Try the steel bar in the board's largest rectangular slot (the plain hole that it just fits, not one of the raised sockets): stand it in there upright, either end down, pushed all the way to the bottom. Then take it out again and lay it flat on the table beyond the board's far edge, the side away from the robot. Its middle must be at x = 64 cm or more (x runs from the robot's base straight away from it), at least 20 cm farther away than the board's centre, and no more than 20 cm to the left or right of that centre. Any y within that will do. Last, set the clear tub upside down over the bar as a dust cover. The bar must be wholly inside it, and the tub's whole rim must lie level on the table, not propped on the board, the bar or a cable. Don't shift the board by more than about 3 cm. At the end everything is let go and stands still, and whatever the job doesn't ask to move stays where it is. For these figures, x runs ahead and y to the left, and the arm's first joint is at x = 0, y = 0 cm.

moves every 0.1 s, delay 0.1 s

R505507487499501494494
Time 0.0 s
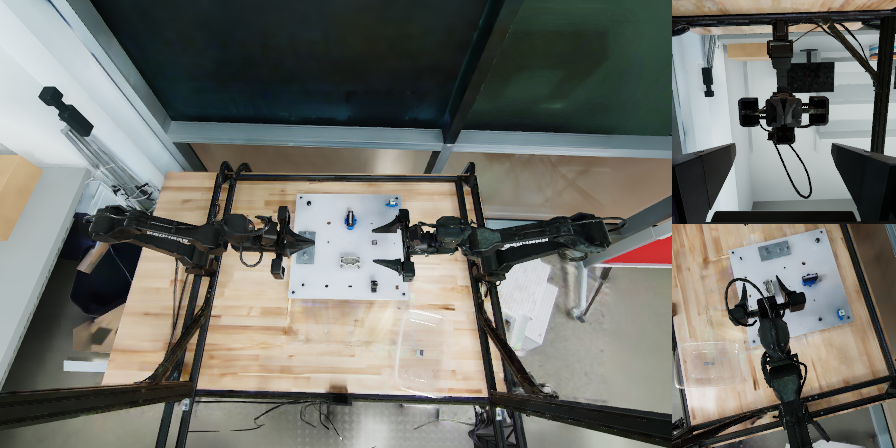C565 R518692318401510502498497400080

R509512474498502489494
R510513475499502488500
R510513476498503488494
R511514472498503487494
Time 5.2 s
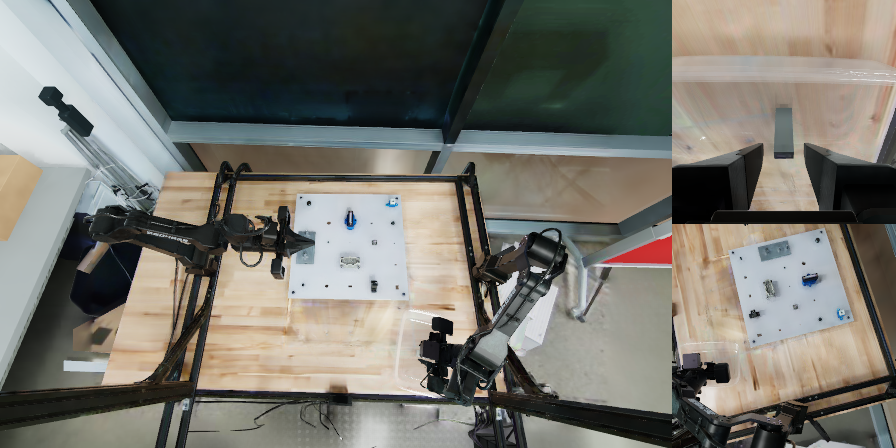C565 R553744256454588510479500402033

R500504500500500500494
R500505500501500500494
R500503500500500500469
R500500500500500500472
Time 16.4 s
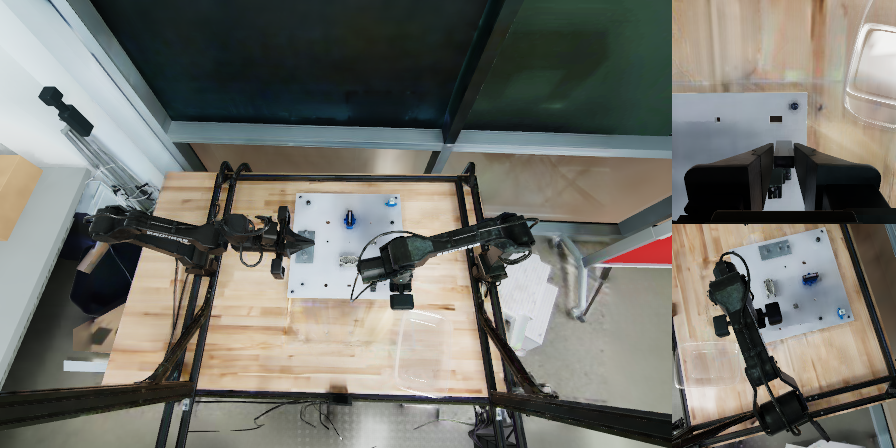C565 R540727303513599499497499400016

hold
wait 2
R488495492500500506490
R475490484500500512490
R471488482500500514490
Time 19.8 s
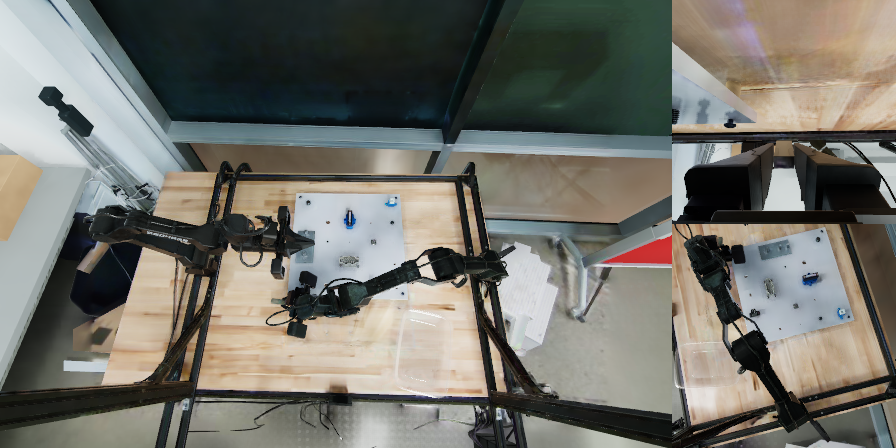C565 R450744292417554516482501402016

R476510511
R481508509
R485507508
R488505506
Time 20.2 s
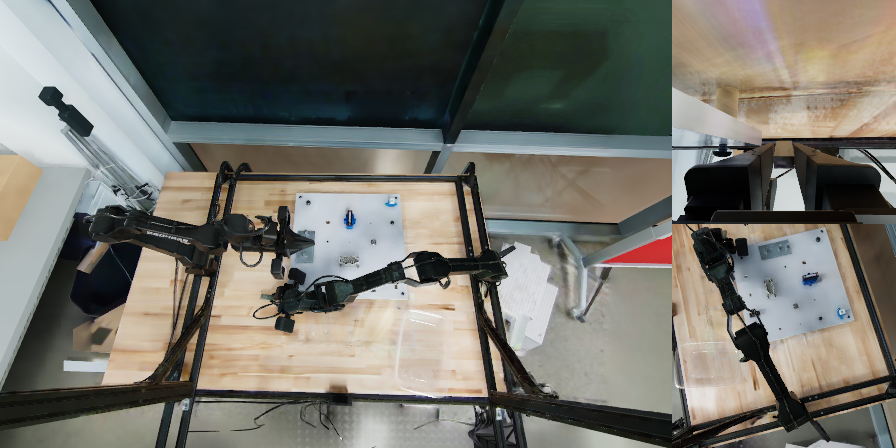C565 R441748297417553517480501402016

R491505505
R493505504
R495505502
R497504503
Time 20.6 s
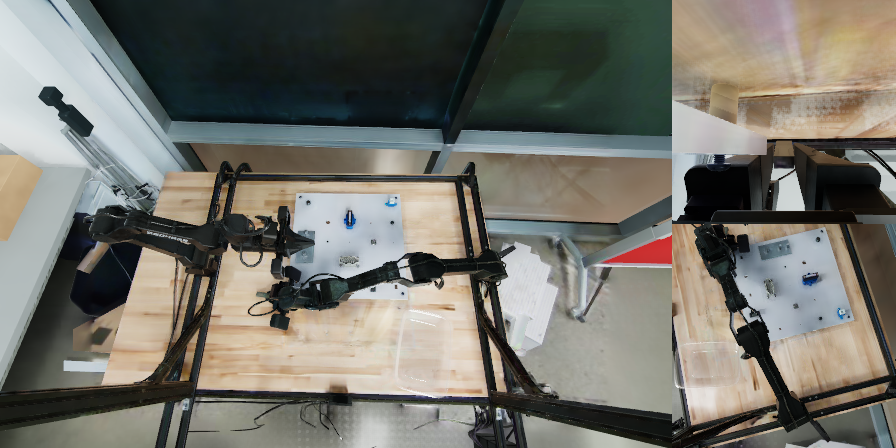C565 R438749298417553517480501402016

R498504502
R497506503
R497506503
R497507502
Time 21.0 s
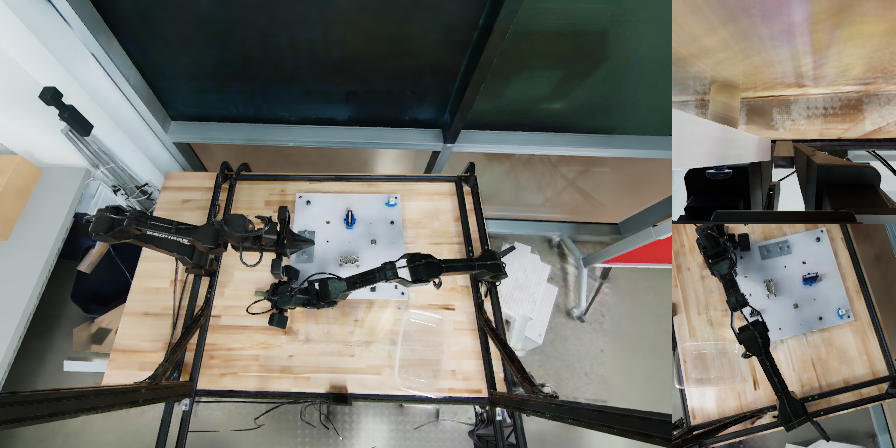C565 R437750299416552517480500402016

R499506502500500500517
R500505501500500500517
R501505500500500499514
R501506502
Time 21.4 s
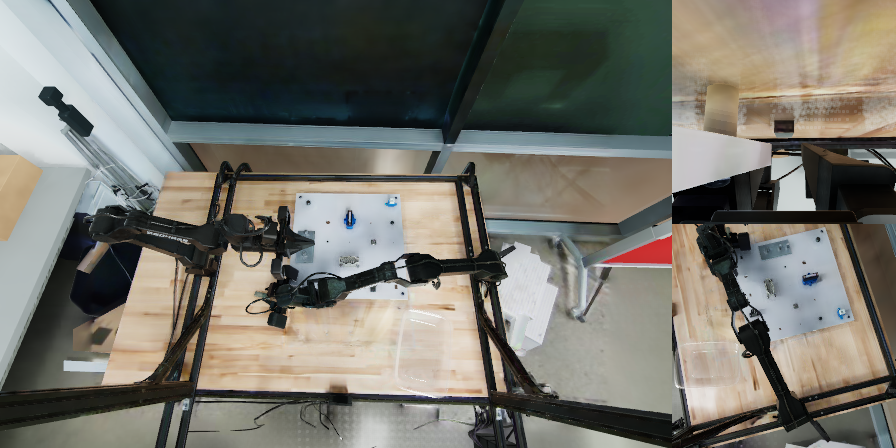C565 R435750299416551517481500402030

R502505501
R501505501
R501505501
R501505501
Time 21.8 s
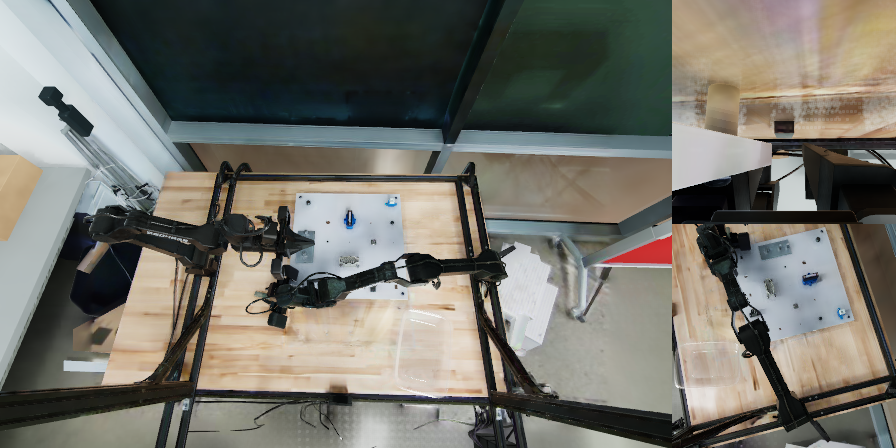C565 R436750299416551516481500402031

R501505501
R501505501
R501505501
R501505501
R501505501
R501505501
R501505501
R501505501
R501505501
R501505501
R501505501
R501505501
R516496495500500499506
R532487490500500498506
R500500500500500500500
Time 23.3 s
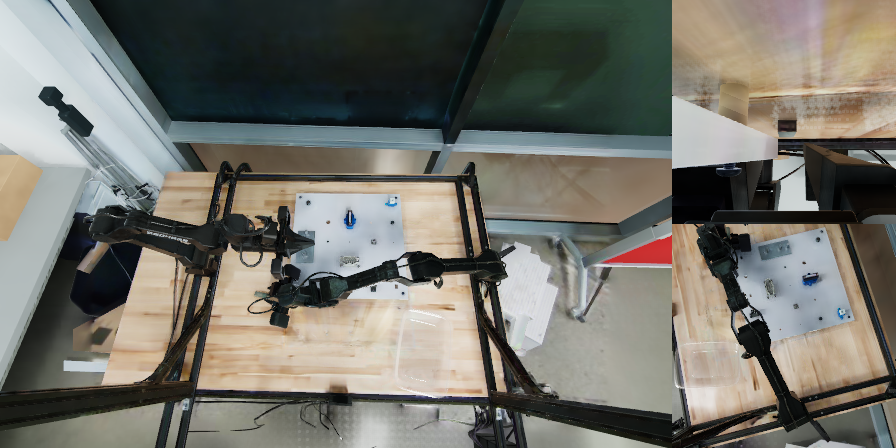C565 R438749300416552517481501402035

R500500500500500500500
R493494500
R502498500
R500499498
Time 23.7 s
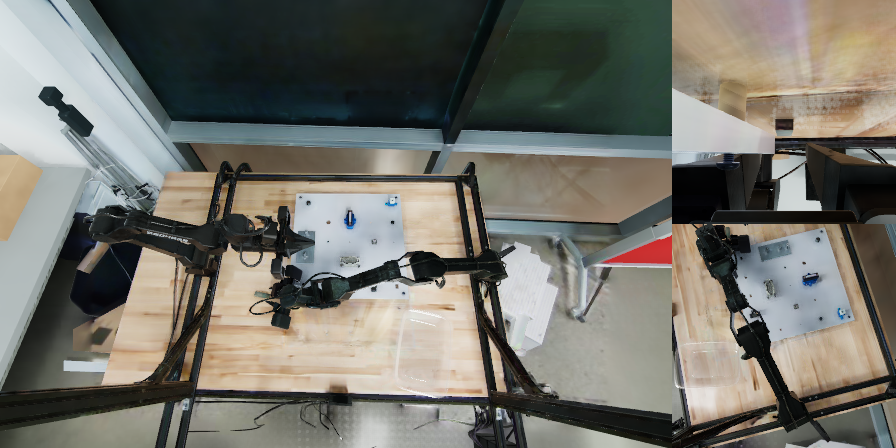C565 R439749298416552516481500402037

hold
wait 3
R505492493
R510486486
R520483483
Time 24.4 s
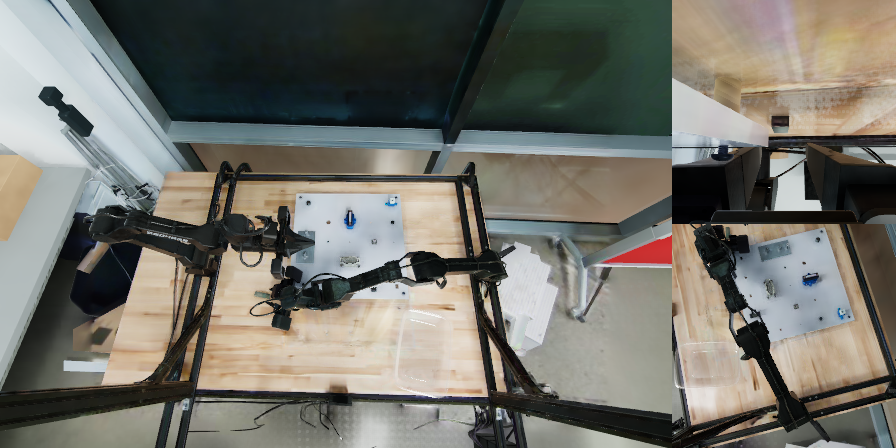C565 R440747297416552516481500402037

R528485483500499499500
R526488487
R527489490503497496500
R531489491505494493500
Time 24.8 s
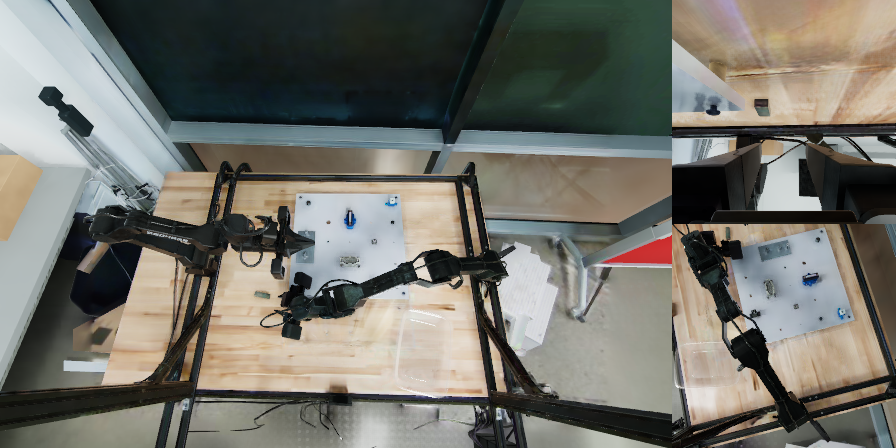C565 R448741291416552515482501402037

R530491492505494492500
R531491493506493491500
R533491492507492490500
R527494494506493492500
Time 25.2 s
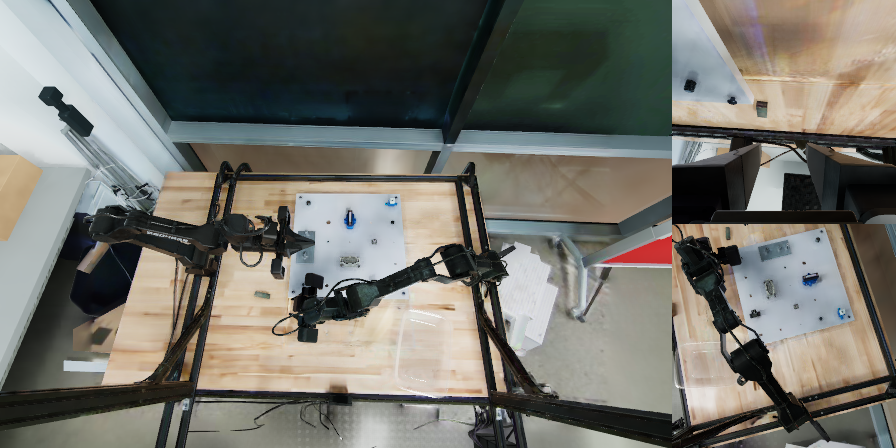C565 R461736287422561512492510401037

R528494494506492491500
R532493493507491489500
R525494494506493492500
R525495493506492491500
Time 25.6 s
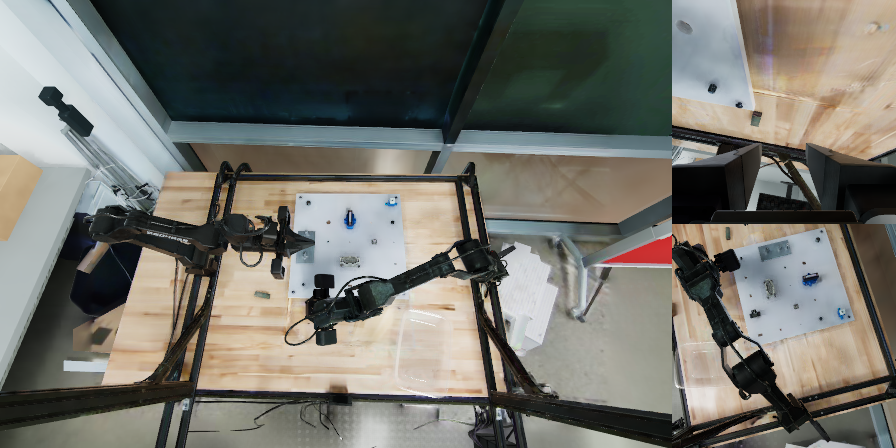C565 R473732284429570509506518402037

R531494492507490489500
R534492490506488487500
R533494490507487487500
R530495490506487487500
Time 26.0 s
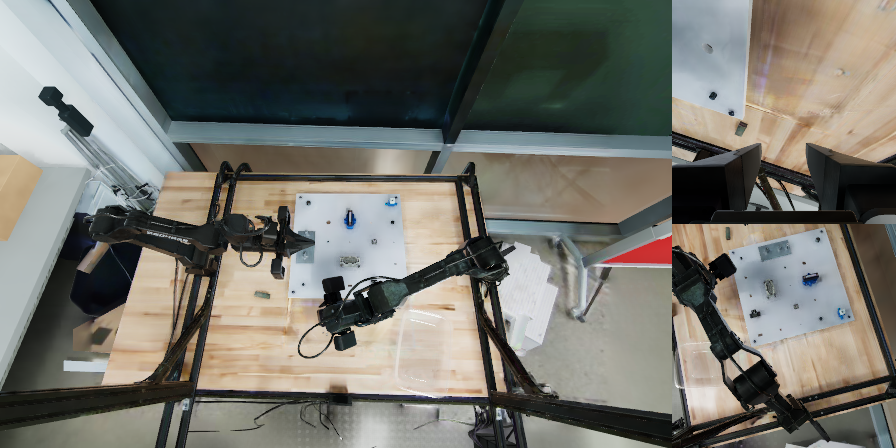C565 R483729281438578507520524405037

R530496491506488486500
R529495491506487487500
R529495491506487487500
R529496491506487487500
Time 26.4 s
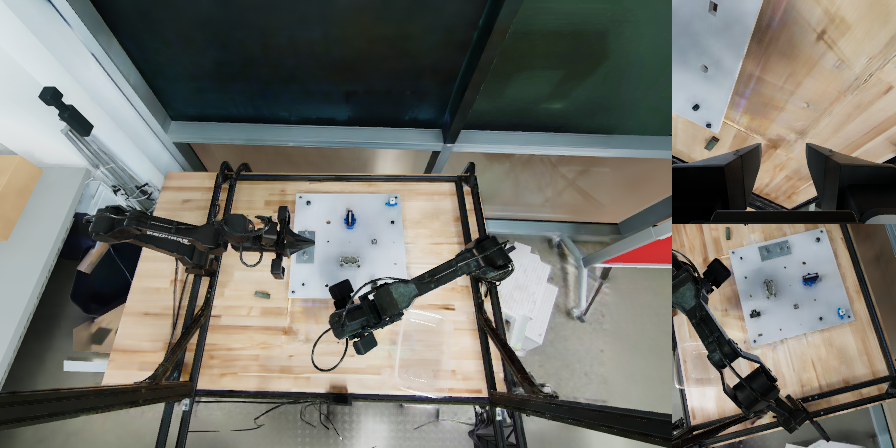C565 R496727277455589503543524413037

R529496491506487487500
R528498490505487487500
R528499490504486486500
R527501491503486486500
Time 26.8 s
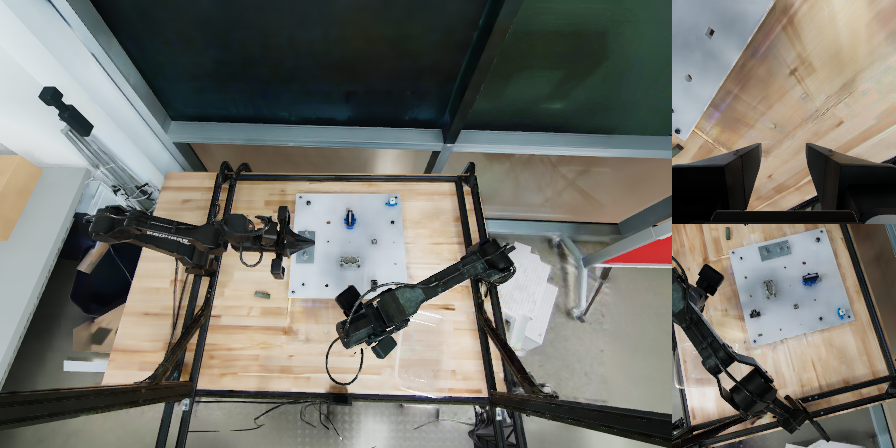C565 R506725273469595502560522423037

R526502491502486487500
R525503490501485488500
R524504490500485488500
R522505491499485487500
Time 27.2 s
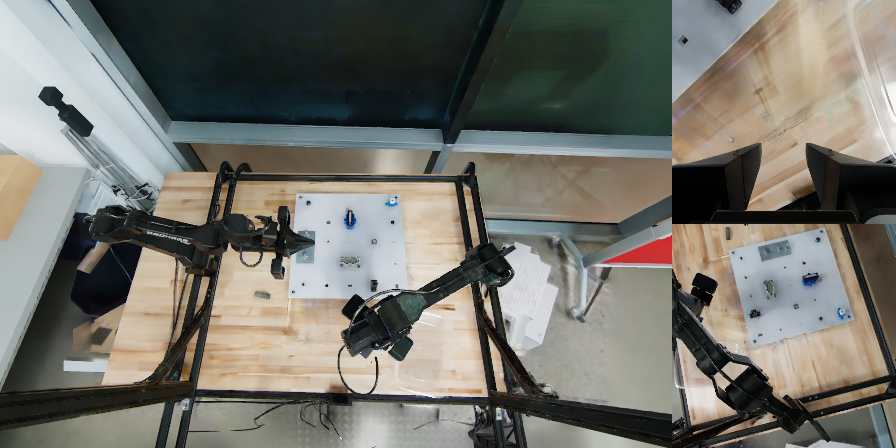C565 R516725269487599500577510437037

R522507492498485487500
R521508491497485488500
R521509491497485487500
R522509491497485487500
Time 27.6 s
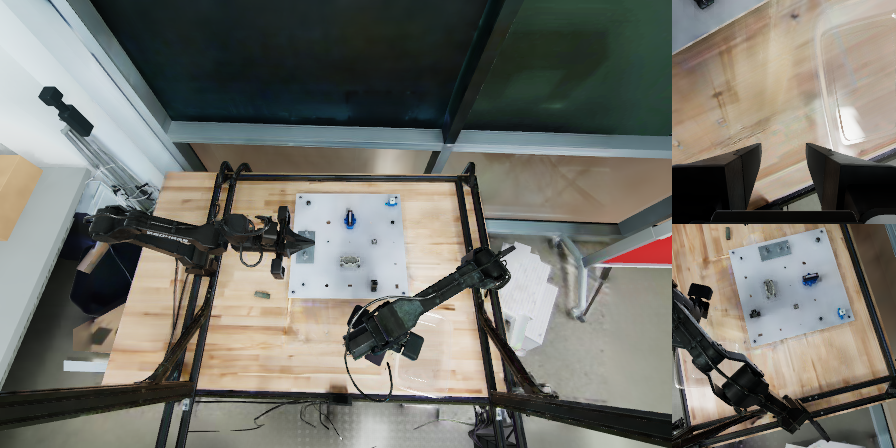C565 R526728265507600495590492456037

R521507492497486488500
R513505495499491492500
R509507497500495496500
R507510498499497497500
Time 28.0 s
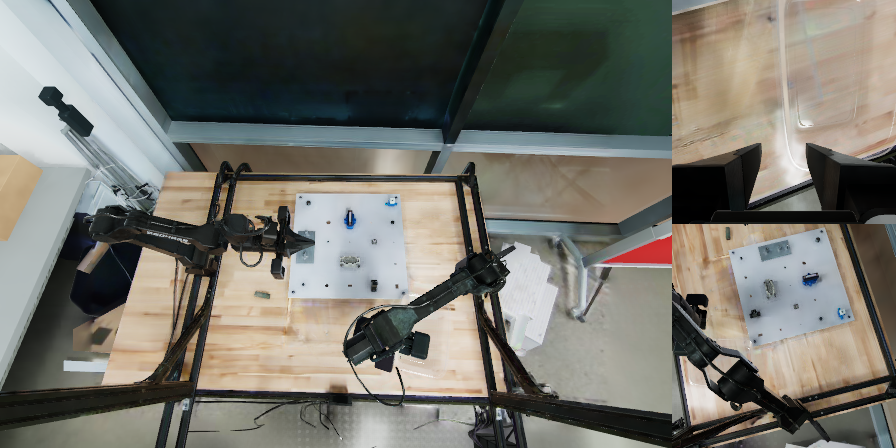C565 R533730262522597494593477472037

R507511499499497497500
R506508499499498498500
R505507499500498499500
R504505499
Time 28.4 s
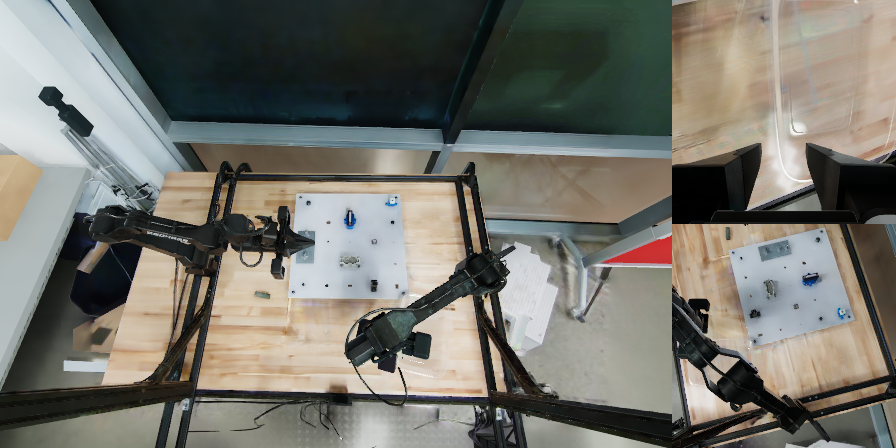C565 R536734262525597494593474474037

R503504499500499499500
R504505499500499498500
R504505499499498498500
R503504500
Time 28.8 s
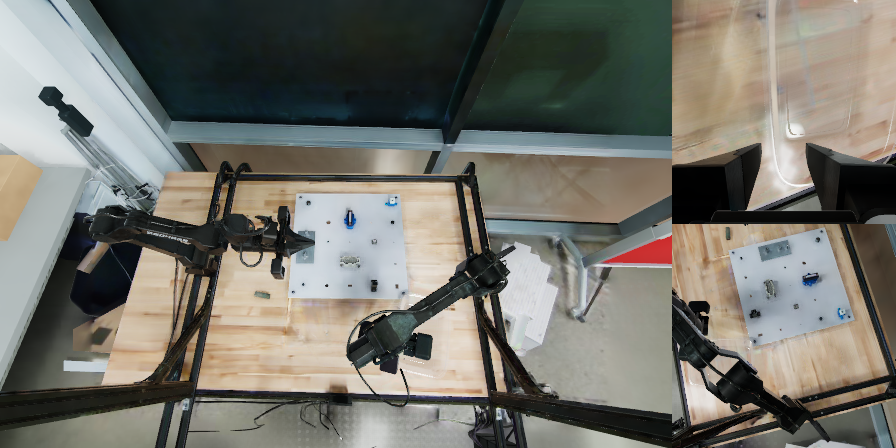C565 R537735262526596494593473476037

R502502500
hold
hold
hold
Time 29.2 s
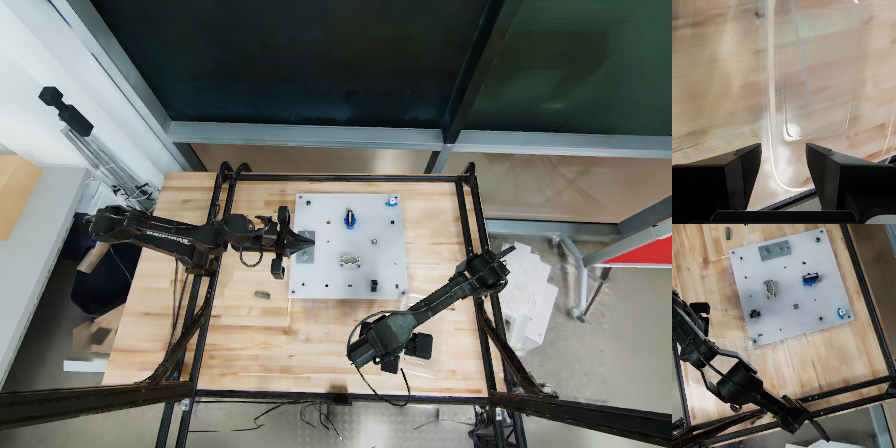C565 R537736261527596494593472477037

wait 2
R501501510
R502502521500499500500
R503503526
R503503525500498501500
R502502515
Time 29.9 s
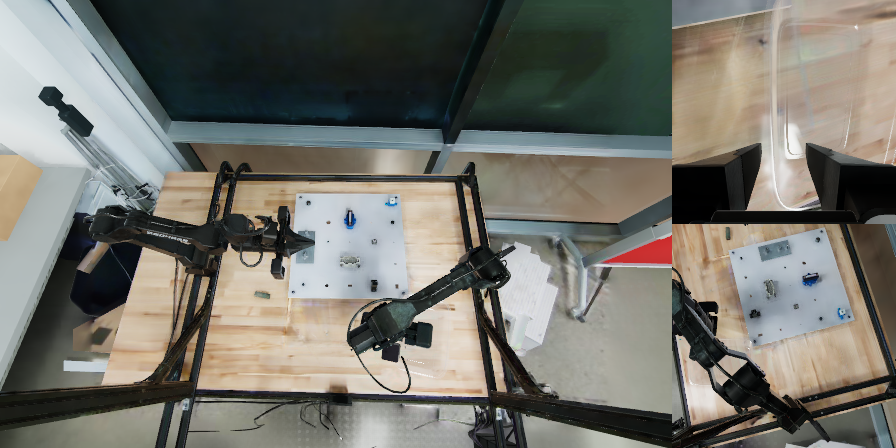C565 R539737269527596494593472478037

R503508507
R504513503
R505514504
R502511501
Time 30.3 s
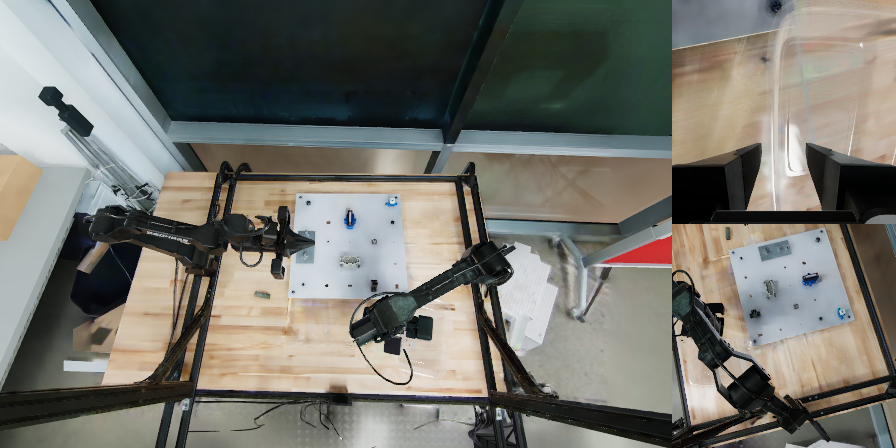C565 R540739272527596494594472480037

R502509500
R502508500
R502507500
R502506500
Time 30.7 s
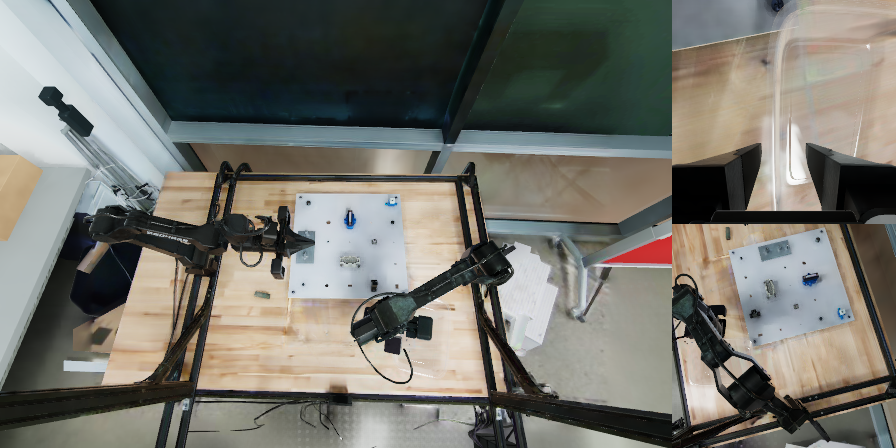C565 R541743273526596494594473480037

R502506500501500499489
R502507500500500499489
R501506500500500500493
R502503501500500499473
